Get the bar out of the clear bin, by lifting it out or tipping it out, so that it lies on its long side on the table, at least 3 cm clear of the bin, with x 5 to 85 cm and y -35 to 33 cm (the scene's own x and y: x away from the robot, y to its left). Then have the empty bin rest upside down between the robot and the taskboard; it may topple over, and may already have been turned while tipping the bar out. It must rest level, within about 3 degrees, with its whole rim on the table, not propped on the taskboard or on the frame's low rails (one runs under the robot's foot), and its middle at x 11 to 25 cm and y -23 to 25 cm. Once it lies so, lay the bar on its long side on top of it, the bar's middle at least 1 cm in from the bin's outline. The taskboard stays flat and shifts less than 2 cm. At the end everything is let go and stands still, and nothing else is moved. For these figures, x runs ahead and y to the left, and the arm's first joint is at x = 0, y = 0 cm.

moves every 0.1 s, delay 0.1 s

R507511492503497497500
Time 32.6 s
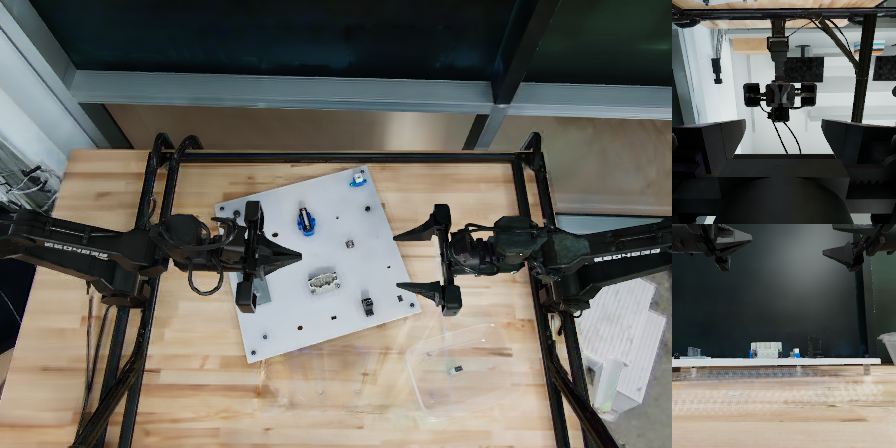C566 R527695319400509499501498400080

R514523484507493494500
R517529480508491493500
R517528480509490492500
R518528480511490492500
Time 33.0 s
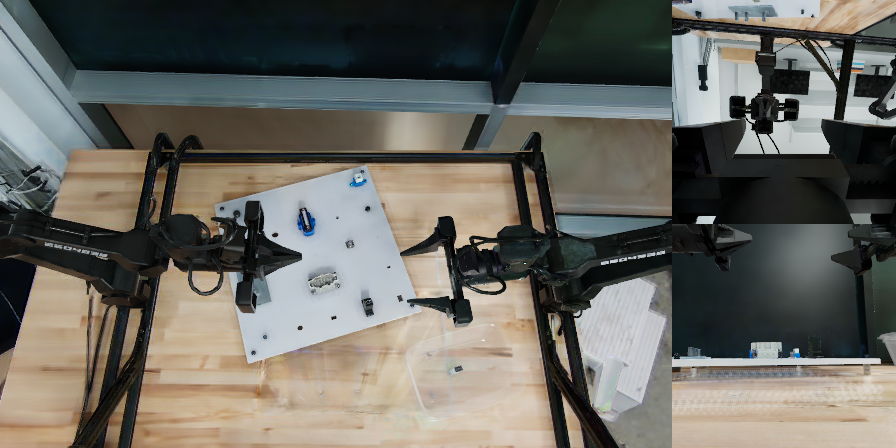C566 R533704312402518490512508401080

R513521485508492494500
R513521485509491494500
R515524482511489492500
R511518487508492494500
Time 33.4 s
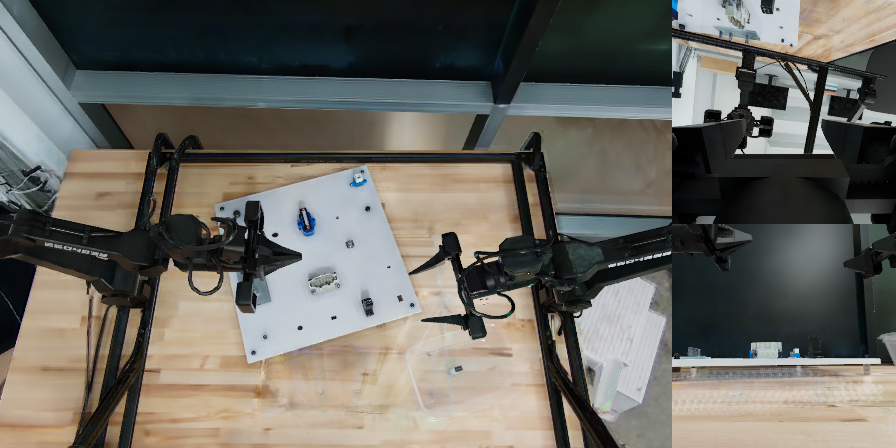C566 R539713305407530479527520406080

R511517488508492494500
R514520484510489493500
R516525481513485492494
R516524482512485492494
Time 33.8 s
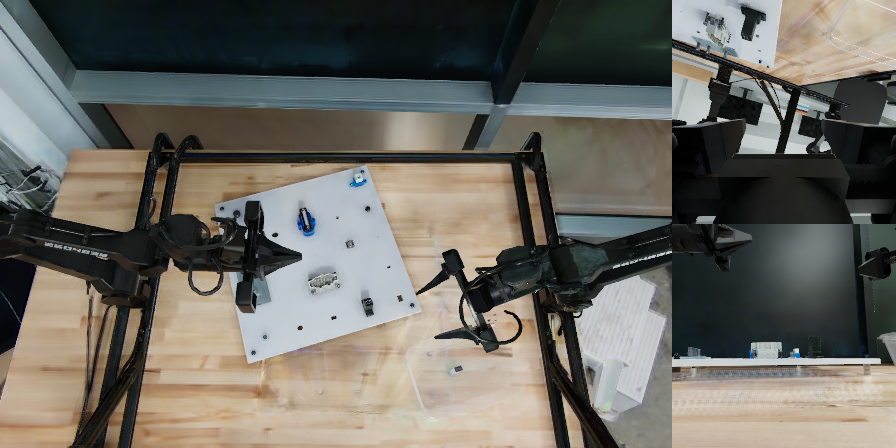C566 R544721299414541471543529414078

R515522483512485492491
R515522483512485492495
R514521485511485493492
R513520485511484493494
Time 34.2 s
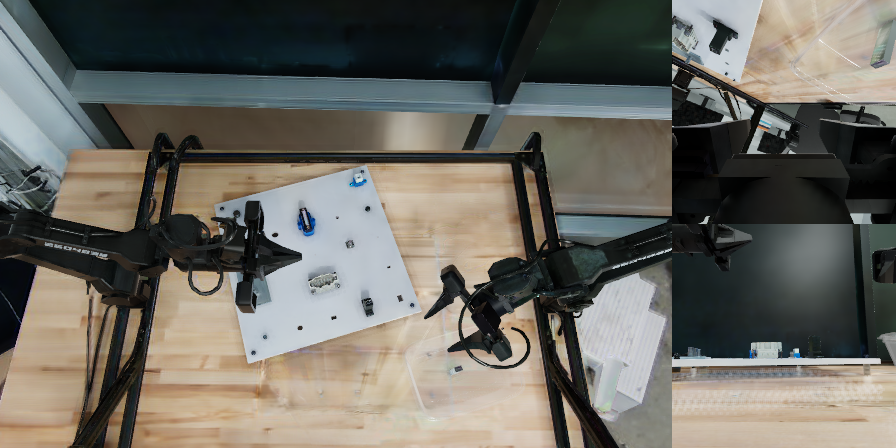C566 R550729293426555461562536430069

R513519486511484492492
R512517487511484493495
R511516489511484493492
R511517490510484492494
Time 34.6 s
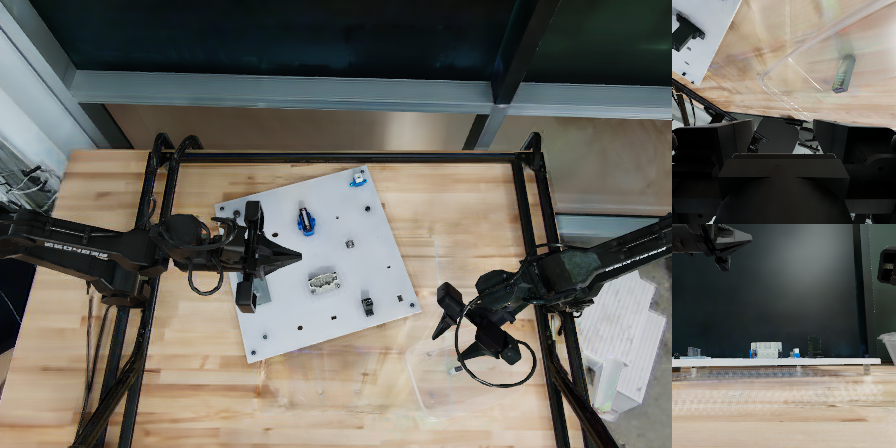C566 R555736288441567455579538452059

R510514491509483492492
R508512493508484492494
R505507496505490495500
R505507496505489495494
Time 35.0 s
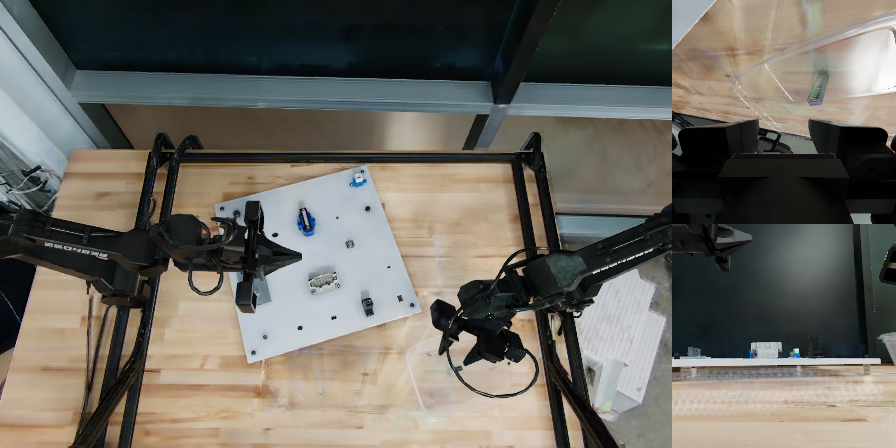C566 R559740285458577453590533473051

R505507496506487493495
R504505497504489495500
R503505499503489494495
R504506499504487492495
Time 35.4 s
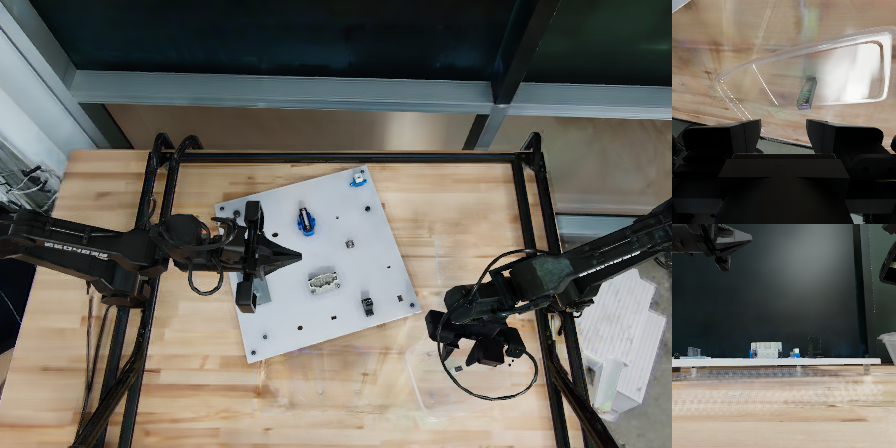C566 R560742284471582452596527488045

R503504499503489494500
R503504499502488493500
R503504499501485491500
R503503500500482490500
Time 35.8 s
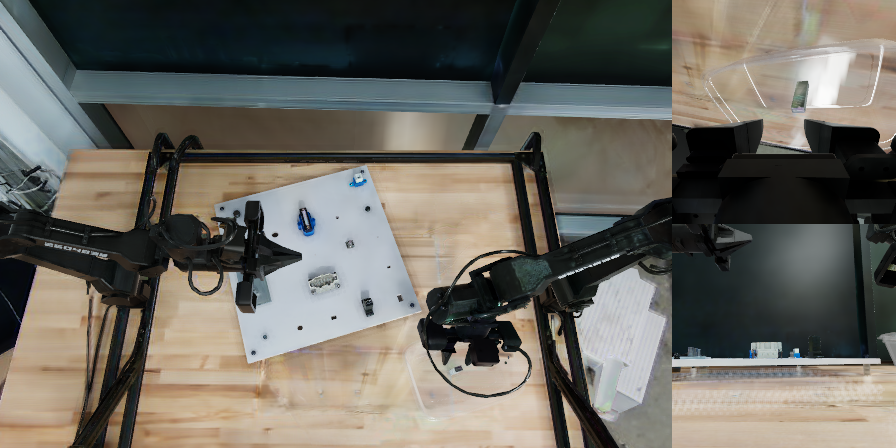C566 R561744284490586451598516508043

R503503500498483489500
R501502500496483490500
R501502500494483490500
R501501500496490494500
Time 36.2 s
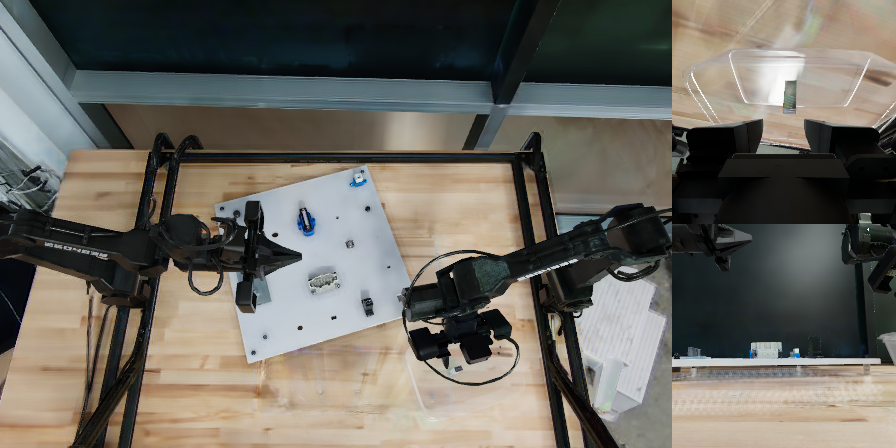C566 R562744284514583446595504531043

R501500499498497498500
hold
hold
hold
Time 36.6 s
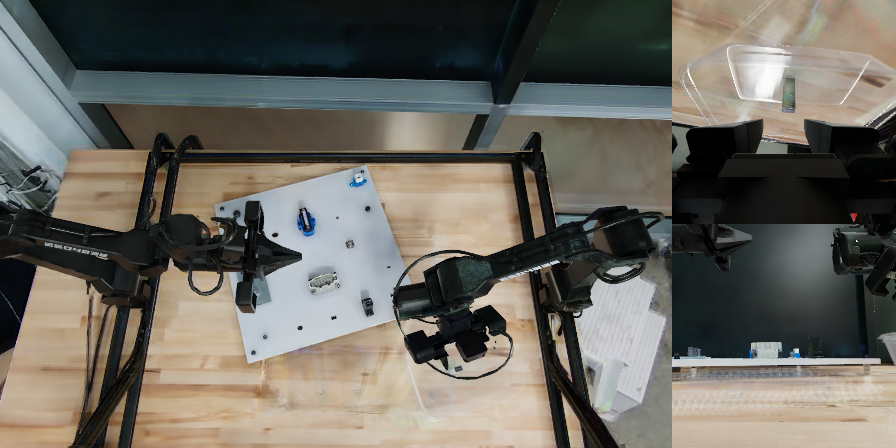C566 R562744284517582445594503533043

hold
R502508497500498499500
R504514495500496499500
R504515494500496499500
R502512496
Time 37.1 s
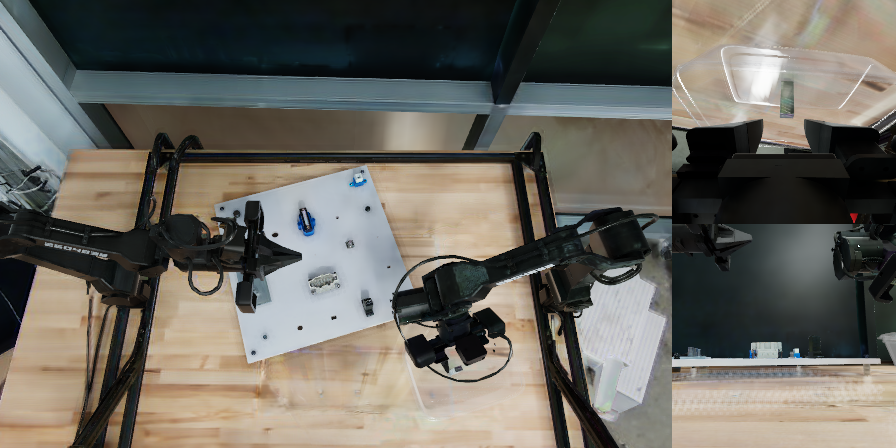C566 R563748283520582446593502537043

R502510497500498499500
R502508497
R501506498
R500506499
